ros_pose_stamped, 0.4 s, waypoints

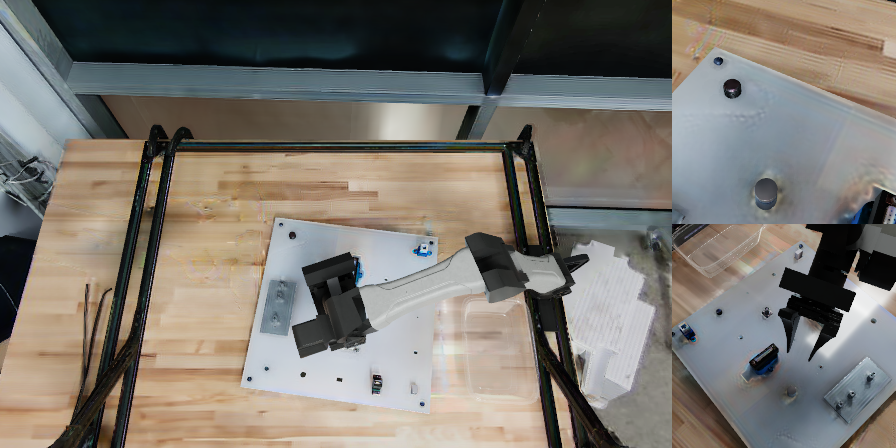R 468 29 81, 23 -78 -59, -94 -32 5, 37. Camera 460 315 1040, 0 -41 -91, -100 -1 0
pose: {position: {x: 0.4676, y: 0.0288, z: 0.0810}, orientation: {x: 0.732, y: -0.508, z: 0.356, w: 0.284}}
gripper: {position: 0.0368}

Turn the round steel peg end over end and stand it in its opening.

pose: {position: {x: 0.4662, y: 0.0462, z: 0.1131}, orientation: {x: 0.746, y: -0.502, z: 0.359, w: 0.248}}
gripper: {position: 0.0378}
